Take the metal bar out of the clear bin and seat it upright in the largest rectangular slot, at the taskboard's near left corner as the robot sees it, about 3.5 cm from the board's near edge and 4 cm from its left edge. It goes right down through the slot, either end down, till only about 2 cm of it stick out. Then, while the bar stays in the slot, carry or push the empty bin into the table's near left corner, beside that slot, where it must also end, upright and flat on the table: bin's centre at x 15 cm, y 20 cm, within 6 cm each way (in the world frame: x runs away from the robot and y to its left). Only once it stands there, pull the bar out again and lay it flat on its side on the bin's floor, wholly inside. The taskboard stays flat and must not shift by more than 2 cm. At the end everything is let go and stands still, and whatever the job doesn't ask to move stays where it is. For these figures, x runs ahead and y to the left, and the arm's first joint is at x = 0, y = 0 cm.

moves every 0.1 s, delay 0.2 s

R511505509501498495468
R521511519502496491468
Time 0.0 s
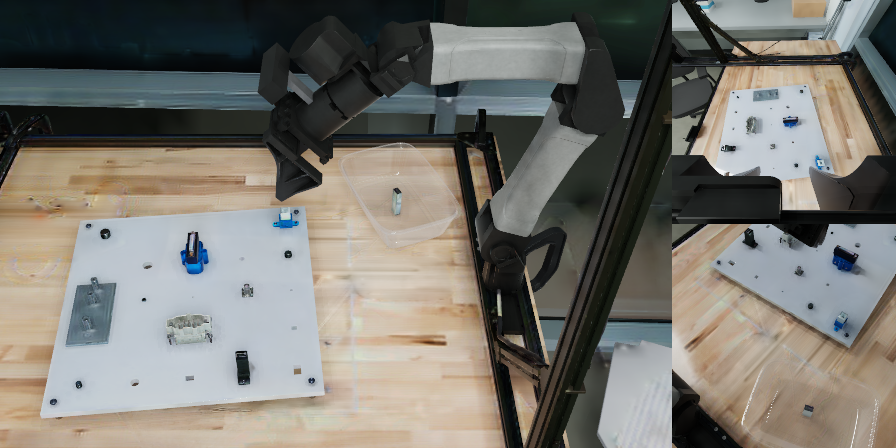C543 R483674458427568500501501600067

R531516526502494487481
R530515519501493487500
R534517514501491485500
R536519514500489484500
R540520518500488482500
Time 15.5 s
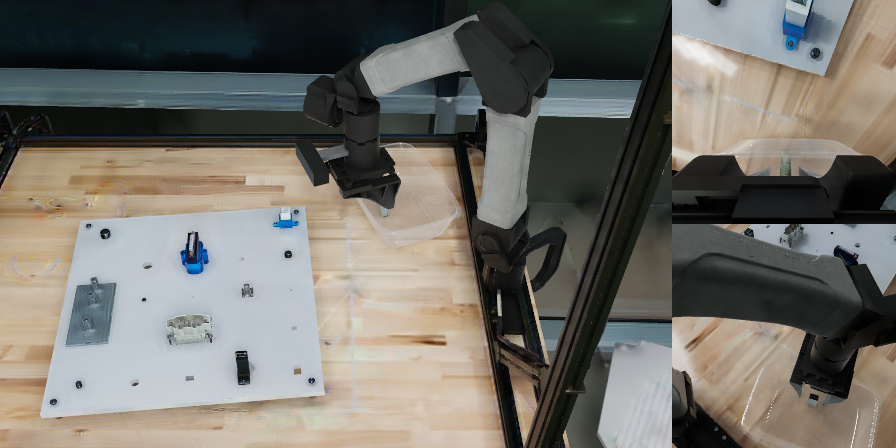C543 R523719499503600498465503594043

hold
R500500500500500500460
R500500500500500500460
R500500500500500500472
R500500500500500501487
R500500500500500501487
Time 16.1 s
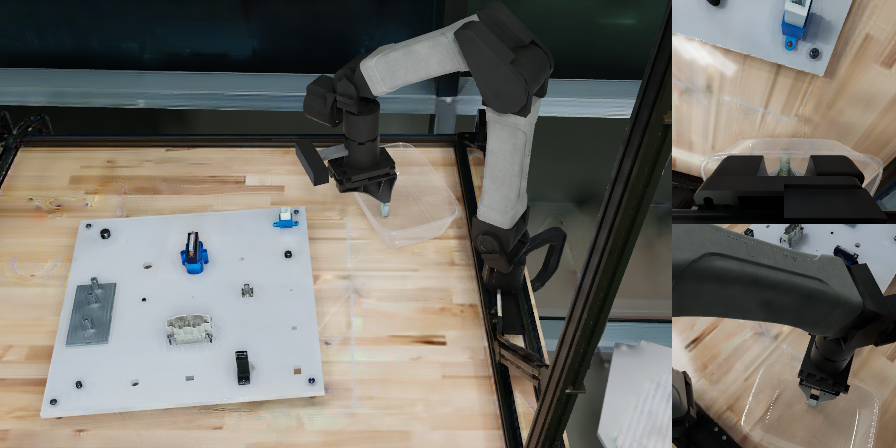C543 R523719499503600498465503594013

R500500500500500501487
R499486498
R499473497
R497453494
R497438491
R495446476501501503490
R496461461501502502490
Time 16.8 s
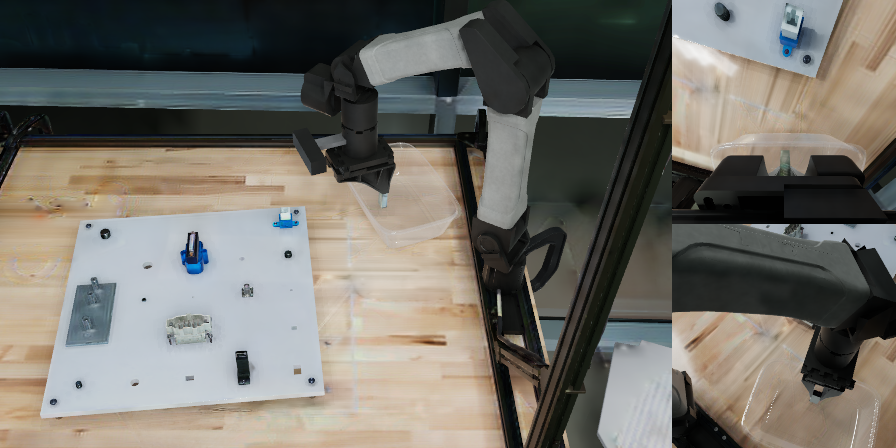C543 R521709500501600499465502594013

R499478454499504501490
R497489453499506501490
R494495456500508503490
R491498456501508505490
R491501455501508505490
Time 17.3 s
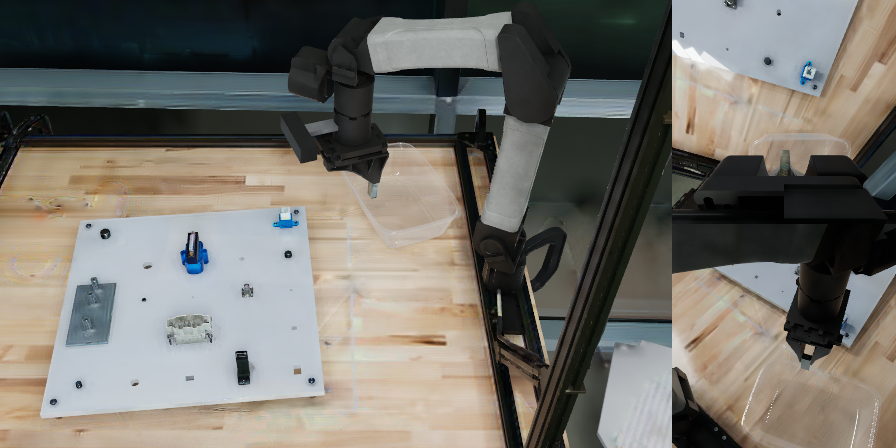C543 R516699485497600501464498593013

R488502457502509507490
R486502459503509507490
R485501460503510508490
R484501460503510509490
R484501461503510509490
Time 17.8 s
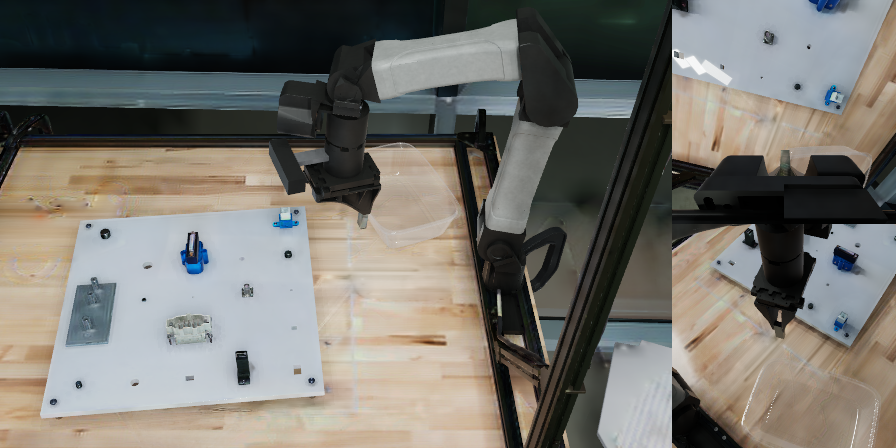C543 R512699467493600503466495594013

R484502460503510509490
R483502460503510508490
R482503461503510508490
R479502461502510508490
R477500460502510510490
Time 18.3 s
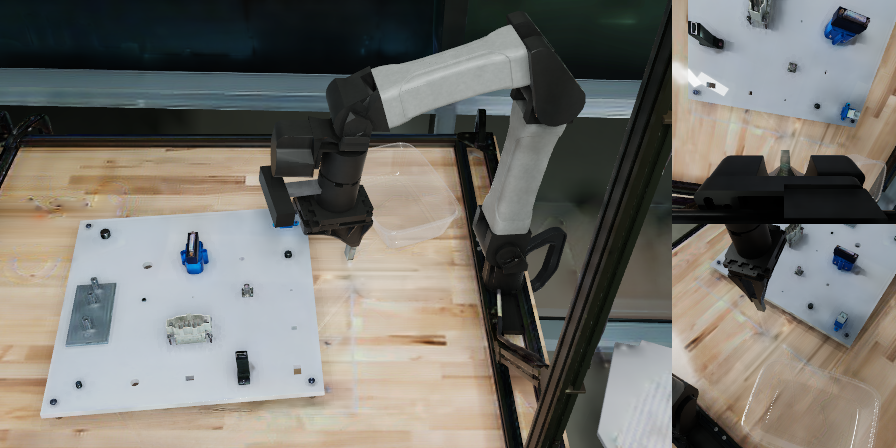C543 R508700450486599508471489595013

R476499460502509510490
R476500459502509510490
R477501459502509509490
R478501459502509509490
R479501460502508509490
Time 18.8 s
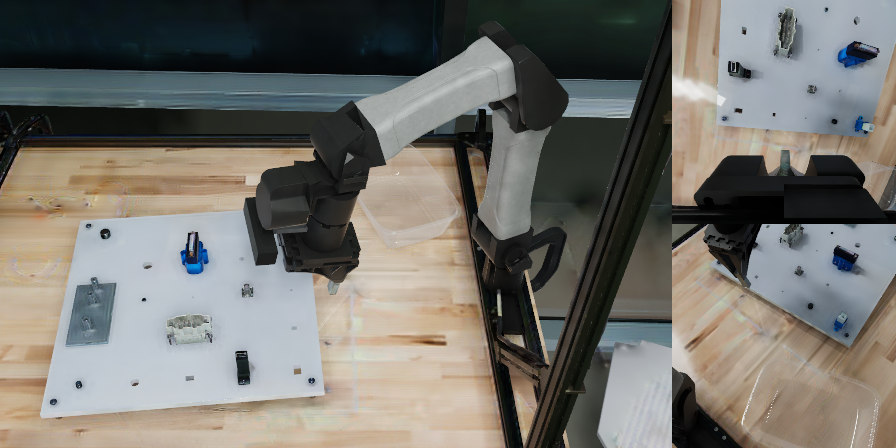C543 R501701431478597512478483596013

R481501464501507509490
R483502470501507508490
R486502476501507507490
R488501483501506506490
R490500485501504505490
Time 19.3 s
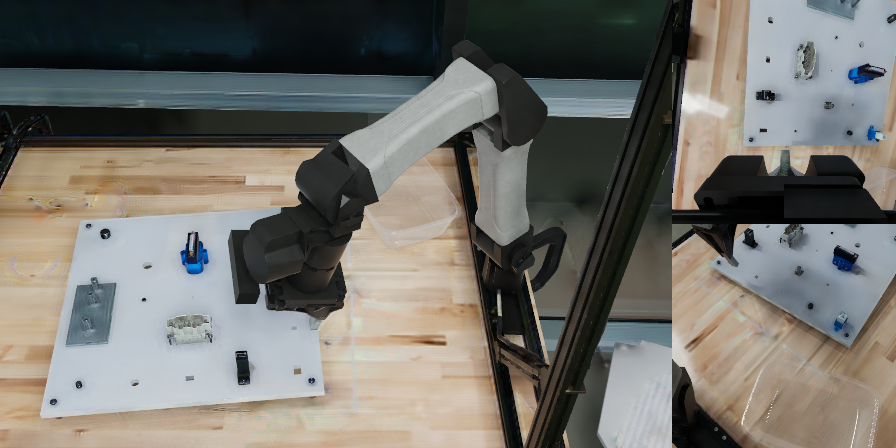C543 R496703418472595516484479596013

R491500487501503505490
R492501487500503504490
R494501488500502503490
R494501489500502503490
R494501489501502503490
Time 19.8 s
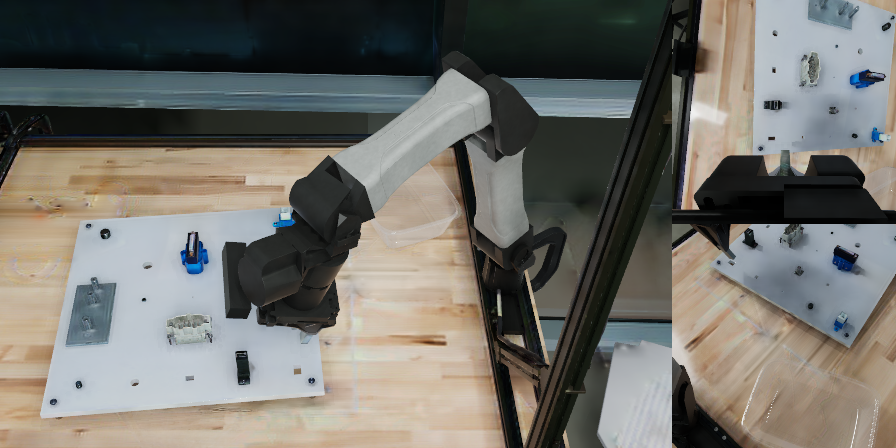C543 R494704414470594517487478597013

R494501489501502503490
R495501491501502503490
R497500495
R498500497
R498499498
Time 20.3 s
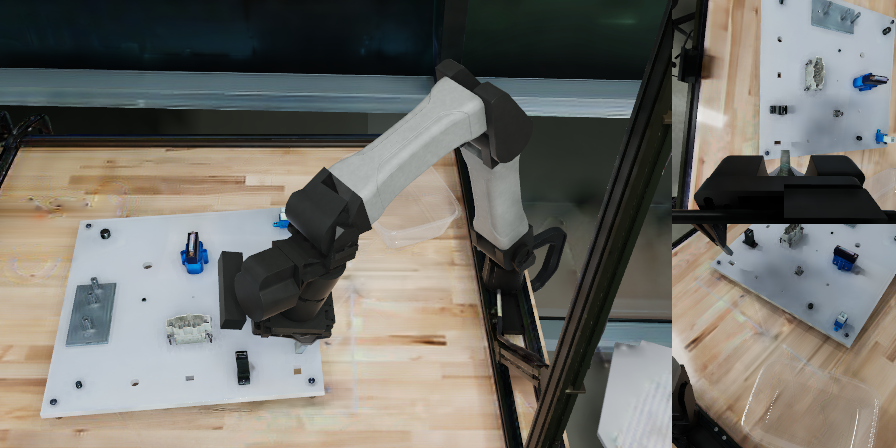C543 R492704411468593518489477597013

R498499497
R498499497
R498500498
hold
hold
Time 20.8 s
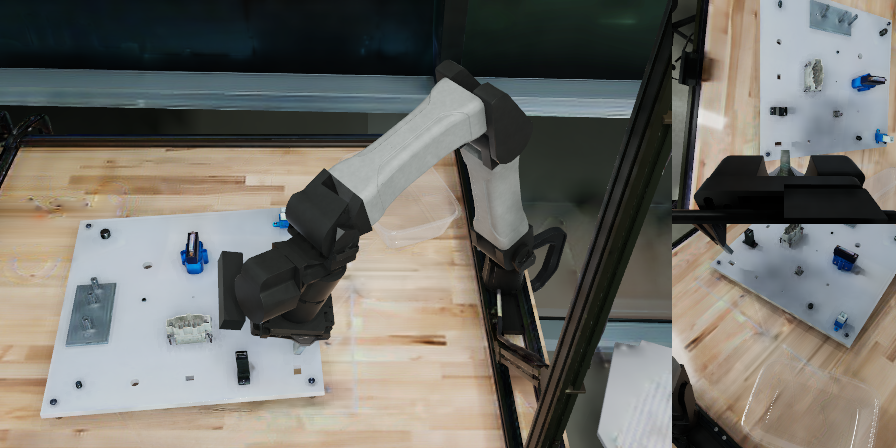C543 R492704411467592519490477597013

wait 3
R499507499
R499513498
R498516498
R500519499
R501519500
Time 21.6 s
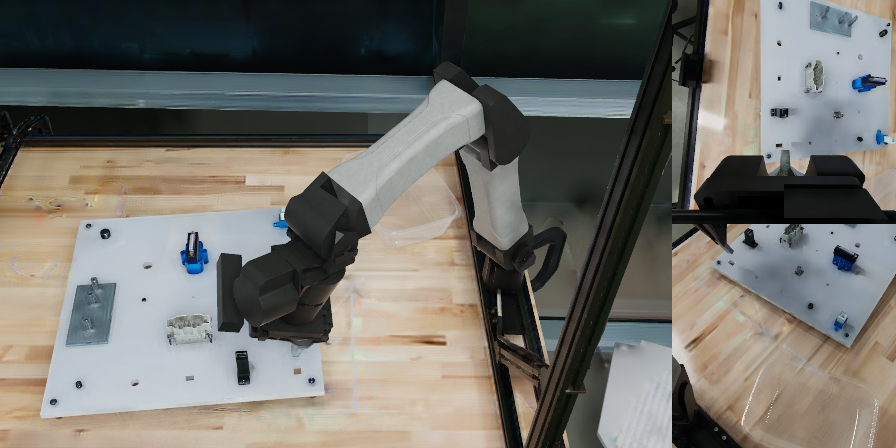C543 R491705410466592519490477597013

R501517500
R500515499
R501514499
R501514500
R502514501
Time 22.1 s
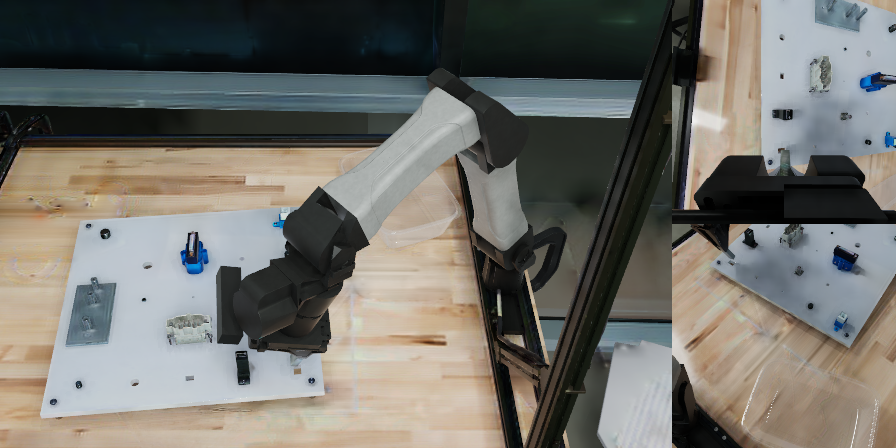C543 R491710410466592519490477597013

R502511501
R502508501
R502506501
R503506502
R503506502
